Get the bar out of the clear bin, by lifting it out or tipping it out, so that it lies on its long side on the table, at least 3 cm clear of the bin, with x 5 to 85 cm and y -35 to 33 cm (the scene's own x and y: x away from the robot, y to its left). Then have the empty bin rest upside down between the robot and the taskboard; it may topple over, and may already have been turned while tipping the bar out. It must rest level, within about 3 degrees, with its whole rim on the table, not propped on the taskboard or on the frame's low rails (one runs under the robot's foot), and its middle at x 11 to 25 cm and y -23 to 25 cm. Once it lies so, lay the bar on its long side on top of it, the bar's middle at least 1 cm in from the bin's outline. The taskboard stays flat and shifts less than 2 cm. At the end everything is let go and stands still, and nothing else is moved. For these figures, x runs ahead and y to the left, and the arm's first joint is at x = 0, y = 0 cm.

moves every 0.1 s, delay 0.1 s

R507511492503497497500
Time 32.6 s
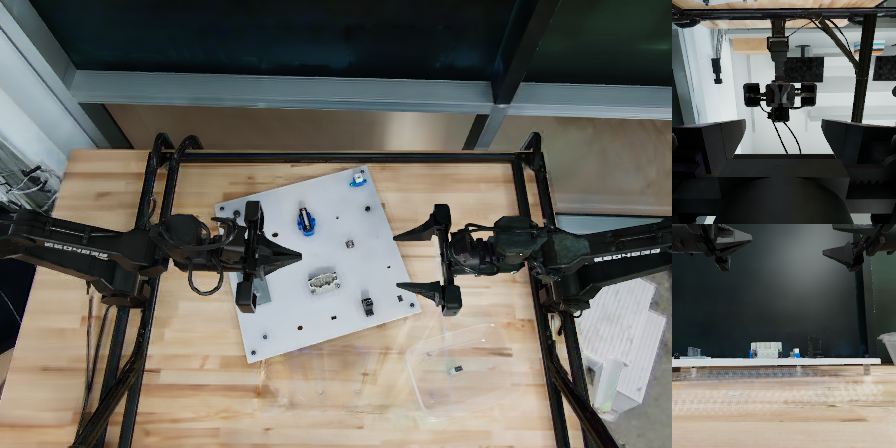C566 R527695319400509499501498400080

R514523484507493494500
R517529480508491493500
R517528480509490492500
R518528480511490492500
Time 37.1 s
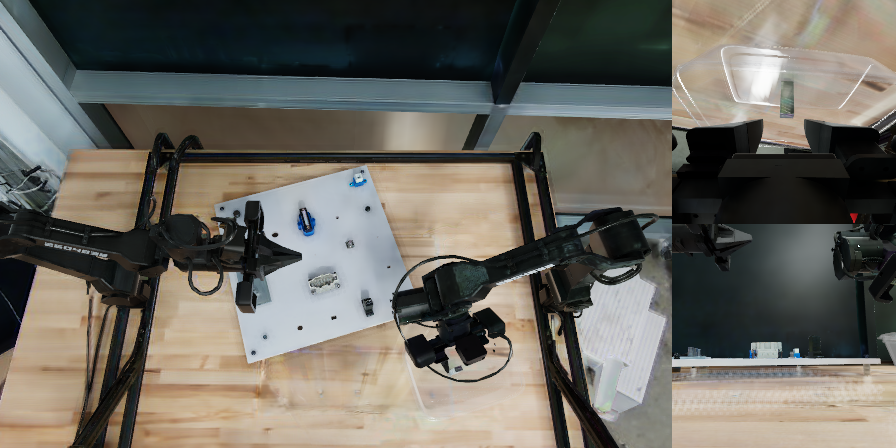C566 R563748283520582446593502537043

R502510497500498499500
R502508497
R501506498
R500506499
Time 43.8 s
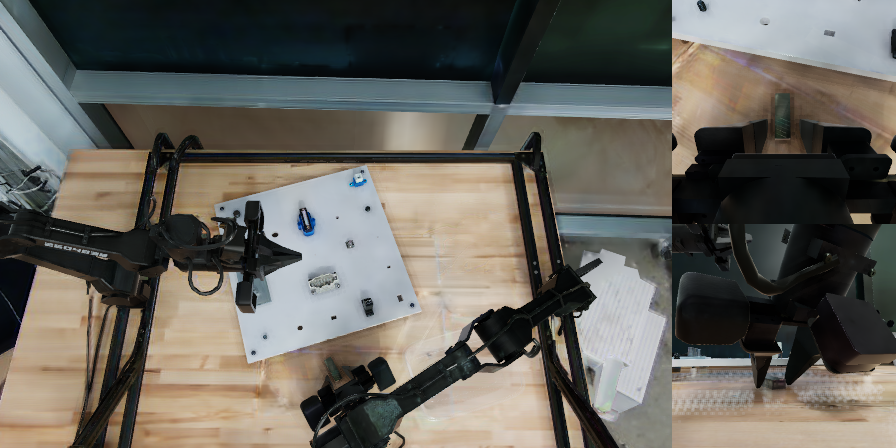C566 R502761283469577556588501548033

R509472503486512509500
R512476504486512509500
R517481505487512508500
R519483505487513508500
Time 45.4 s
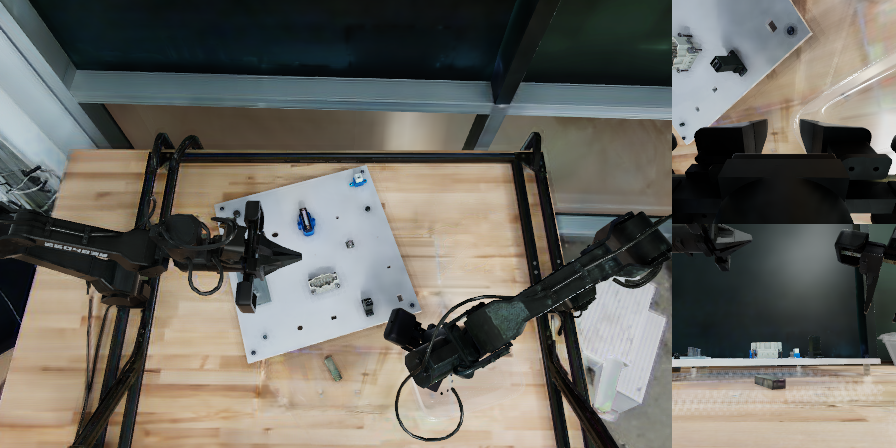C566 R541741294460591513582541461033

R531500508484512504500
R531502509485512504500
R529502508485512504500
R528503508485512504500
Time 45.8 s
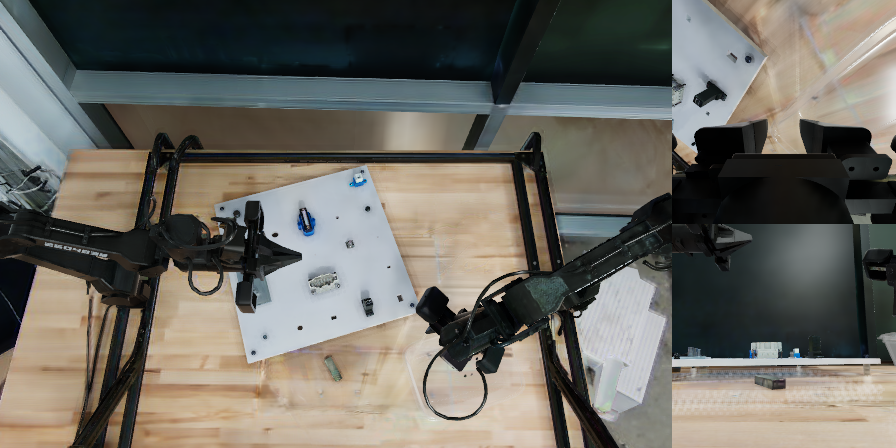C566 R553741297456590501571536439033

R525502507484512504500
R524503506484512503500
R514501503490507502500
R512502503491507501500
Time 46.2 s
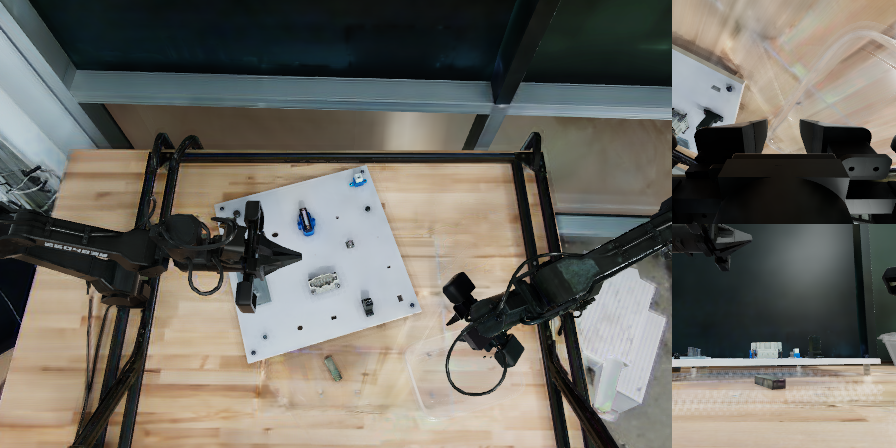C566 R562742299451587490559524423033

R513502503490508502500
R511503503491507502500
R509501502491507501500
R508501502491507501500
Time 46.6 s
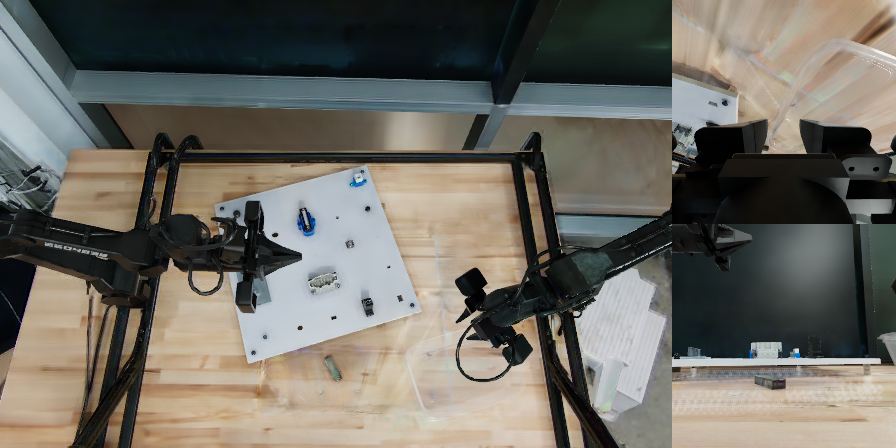C566 R566742300448584485551517416033

R508502501491507501500
R506502501494505501500
R504501501493506501500
R505501502491507501500
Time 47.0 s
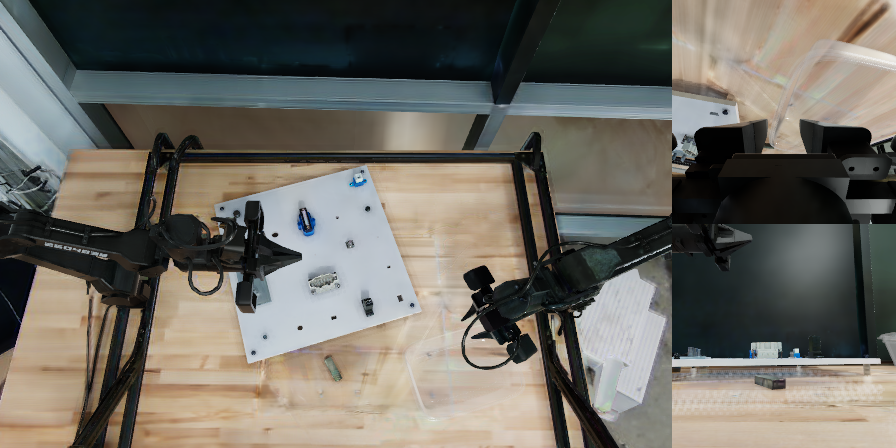C566 R568743300445581481543508410033

R505501501489508501500
R504501501487510501500
R503502501485511502500
R502502500491507501500
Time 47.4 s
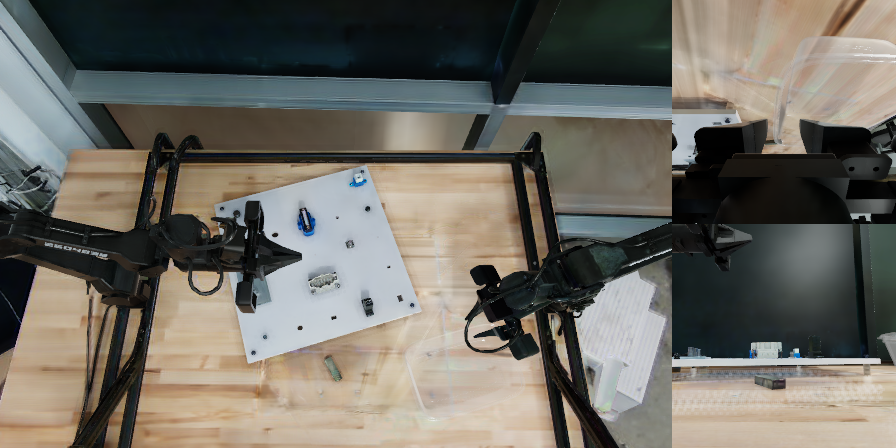C566 R570743301440576475530492405033

R501501500497502500500
hold
hold
hold
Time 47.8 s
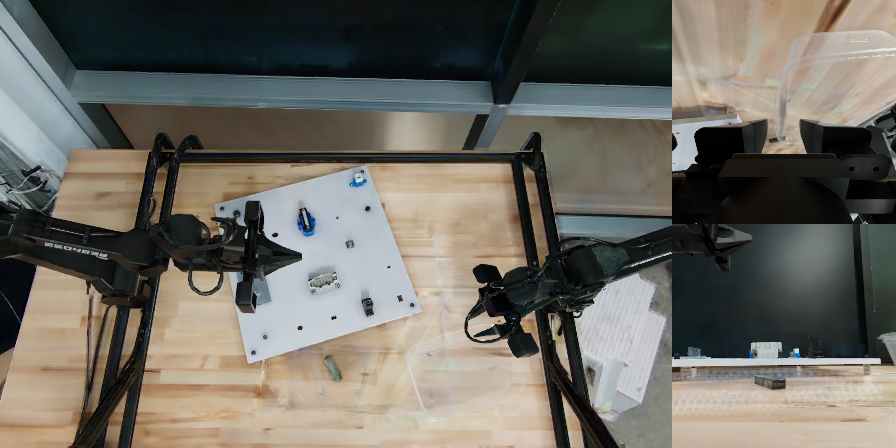C566 R570743301440575474528489405033

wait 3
R499508500
R498514499
R499516500
R499513500
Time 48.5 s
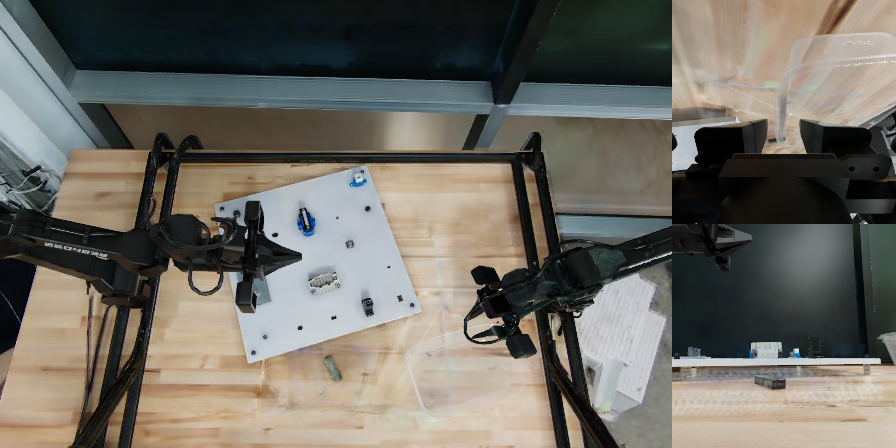C566 R569747300439574473529489405033

R499511500501501500500
R499508500
R500506500
R500506501
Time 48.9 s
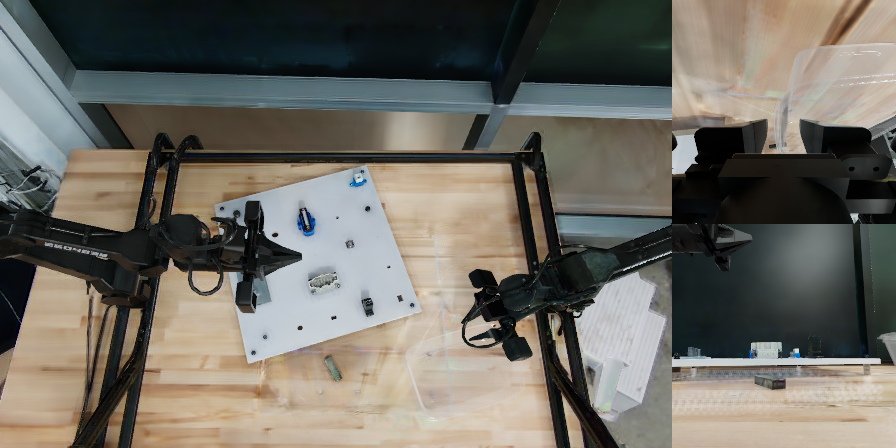C566 R569750300438574475527490404033

R500507500
R500507500
R500505500
R500503501
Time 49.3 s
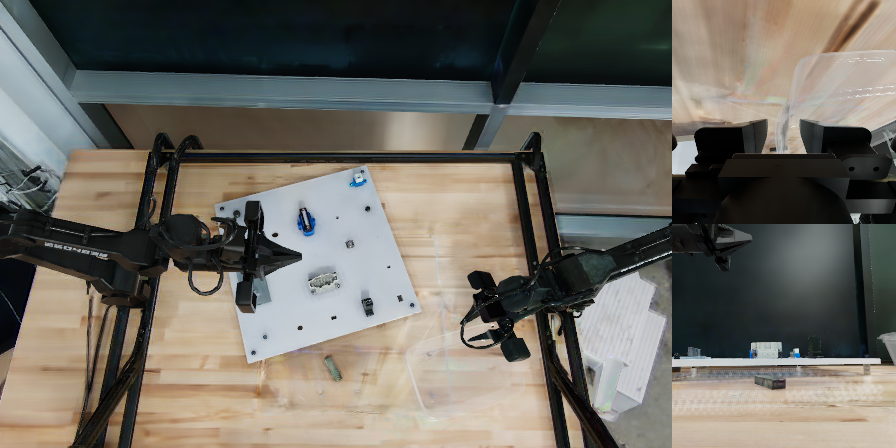C566 R569752300438574474528490404033

hold
hold
hold
hold
R499499500500500500467
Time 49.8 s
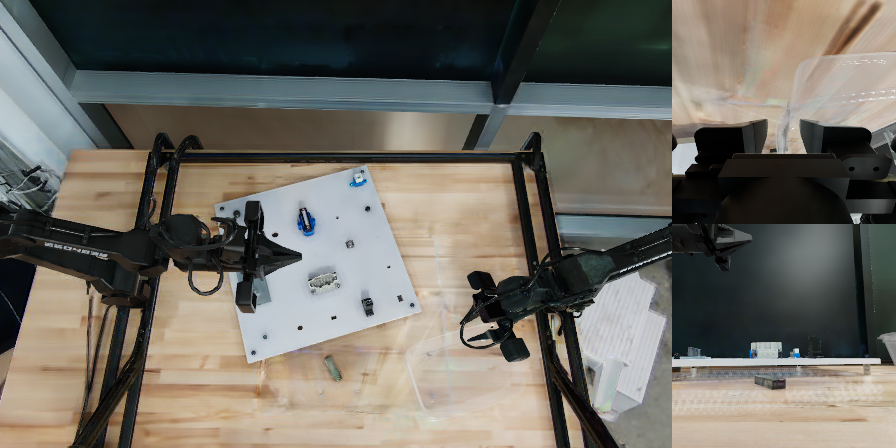C566 R569753300438574474527490404033

R500500500500500499467
R500500500500500500479
R500500500500500500490
R501501500500500499490
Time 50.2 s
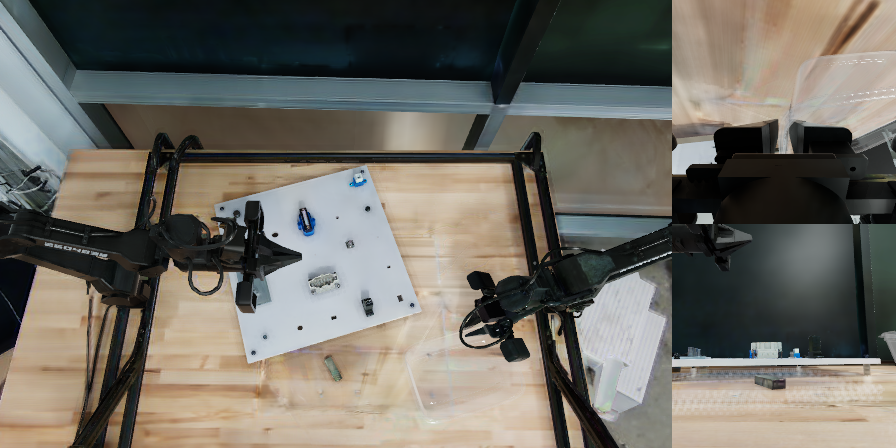C566 R569753300438574474528489405010

R500501500500500500490
R501484501505498498490
R502468502509495496490
R500454509514495495491
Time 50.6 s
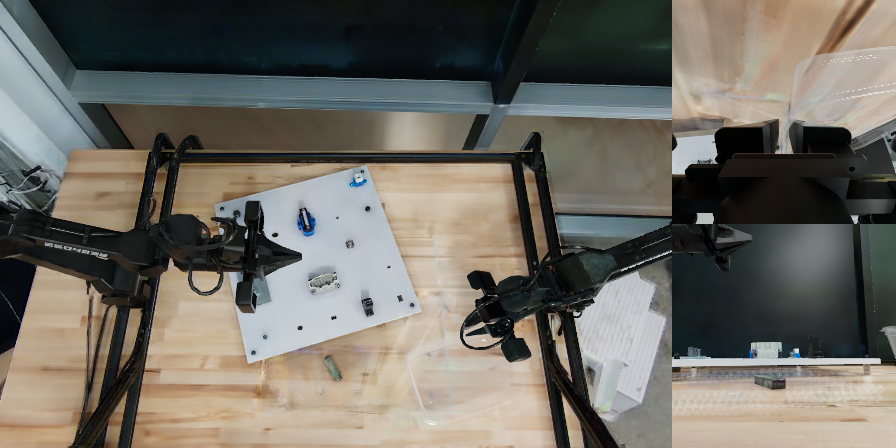C566 R570747300442578476530494405007

R499451515517497495493
R497452520518498495494
R496457522518498495494
R496463524519499495494
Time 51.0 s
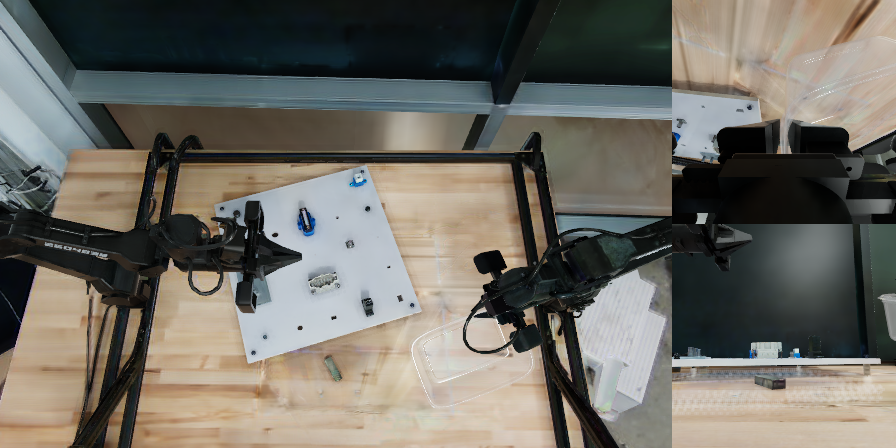C566 R569730308450586495535514407006

R496467523519499495494
R496473523518498494494
R495476522518498493494
R495479521518498493494
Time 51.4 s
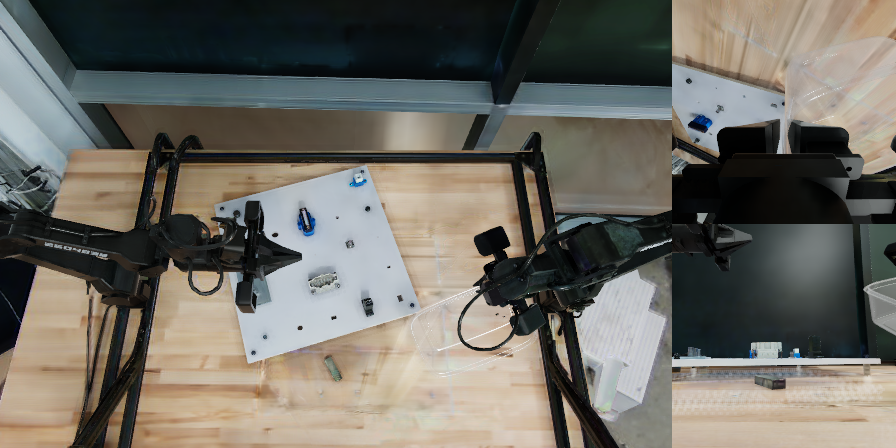C566 R568719317458589517540535415006

R495482521518498493494
R495484521517497492494
R495486520517497491494
R496488520517498491494
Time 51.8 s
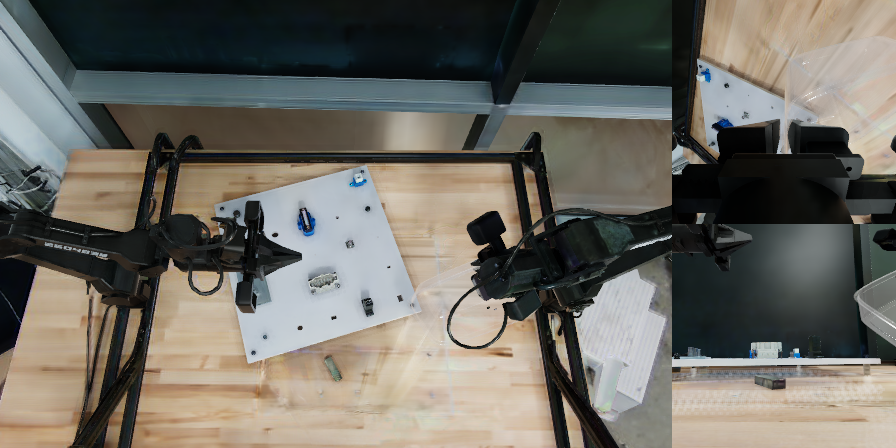C566 R566712326467587537548549427006

R496490519518498491494
R496491519517498491494
R496493519517498491494
R495495518516498490494
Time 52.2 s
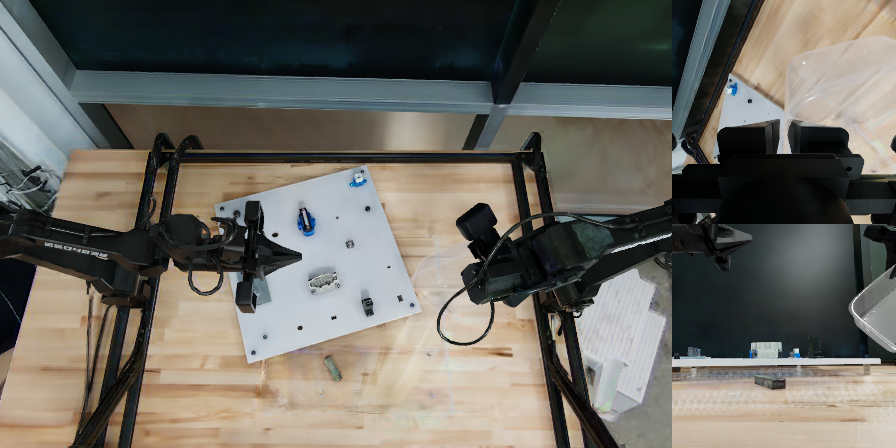C566 R565709334477579556557558442006

R495496518517498490494
R495498518516499490494
R496499518516499489494
R496501518516500489494
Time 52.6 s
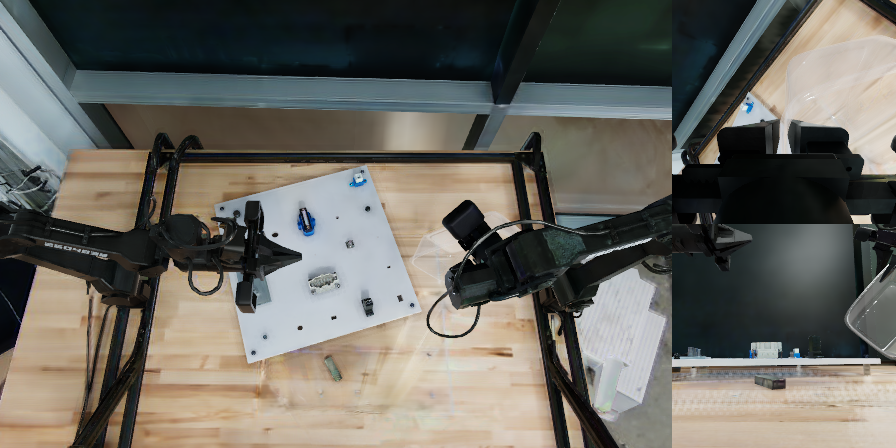C566 R563709341486568572567560456006

R496502517516500489494
R496505518516500488494
R496506518516500488494
R496508517515500488494
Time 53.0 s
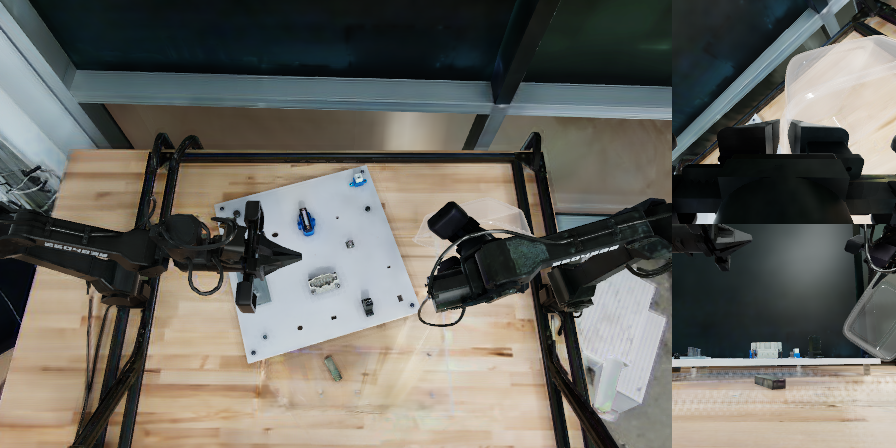C566 R562710348496551586577556470006

R496509517515501488494
R496513518515501487494
R495516518514501486494
R496521518513501487494
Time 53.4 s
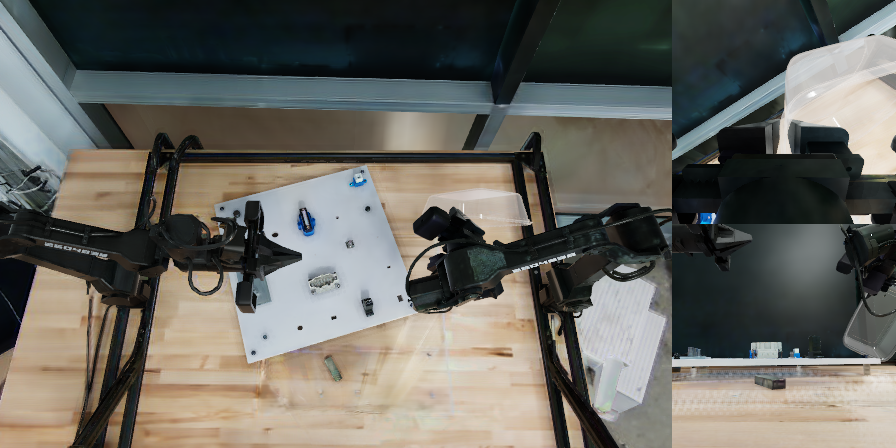C566 R561715355504533594587546480006

R496522516512501488494
R498517511508501492494
R498515506505500494494
R499514504504499495494
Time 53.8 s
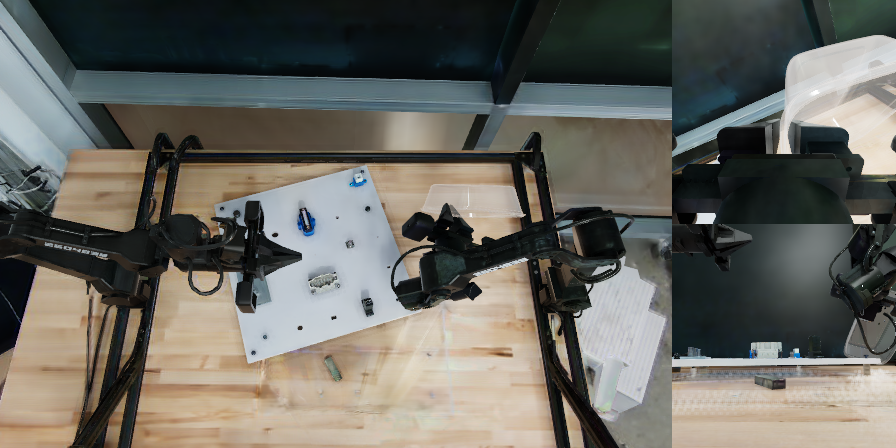C566 R560723360509520598592536484006

R499514503503499496494
R499511502503499497494
R499509502502499498494
R499507502501500499494
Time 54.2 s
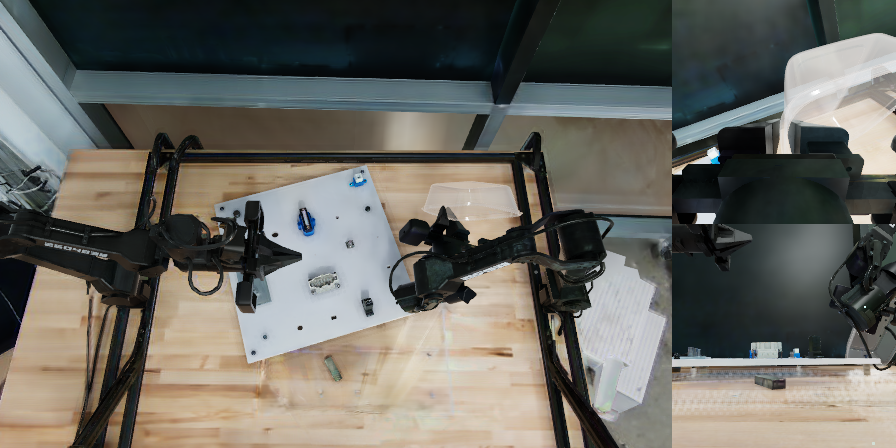C566 R560727361508515599594531488006

R499506502501500498494
R499506501
R500506501501500499494
R500506501502500499494
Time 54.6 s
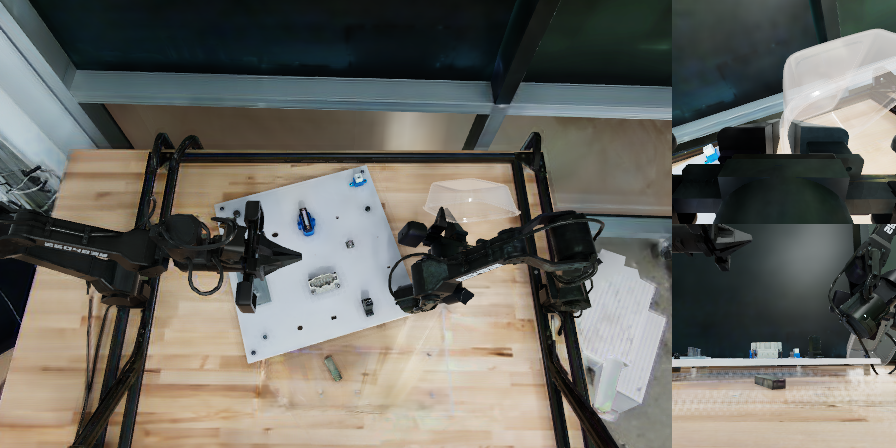C566 R560729362508513599595529488006

R500505501
hold
hold
hold
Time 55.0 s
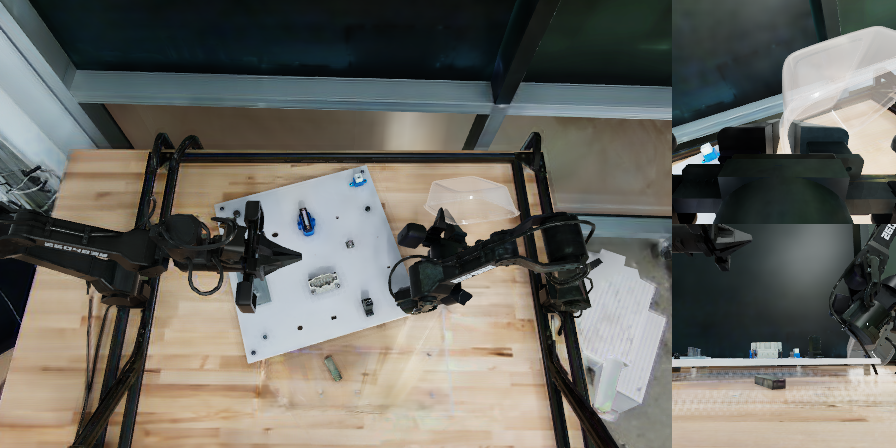C566 R560730362508512599595528489006

hold
R499500500500500500516
R499500500500500500516
R500500500500500500514
hold
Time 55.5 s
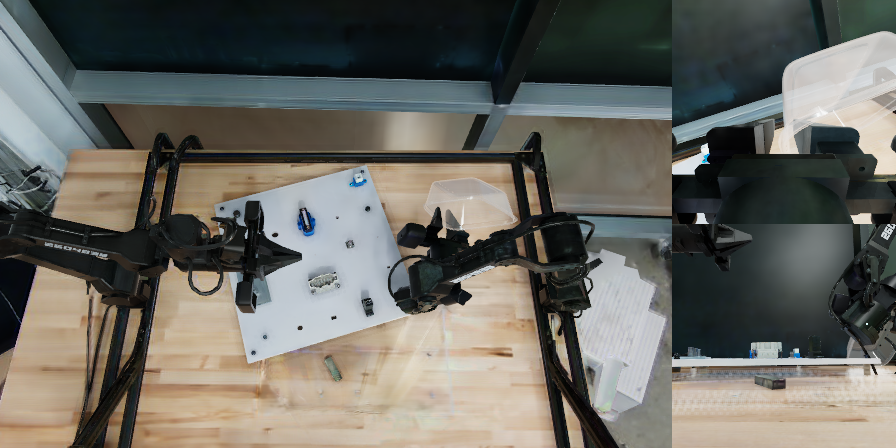C566 R559730362508512599595529489021

hold
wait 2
R499502497497497499500
R498505495493495498500
R497507493491492496500
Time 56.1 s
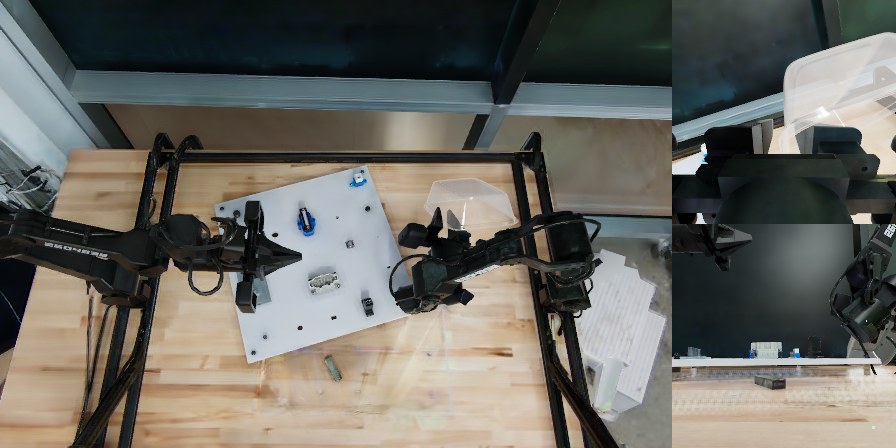C566 R559731361505516599596527491022

R497507493490490495500
R498509491489488494509
R498510489488487493509
R499511487487487491511
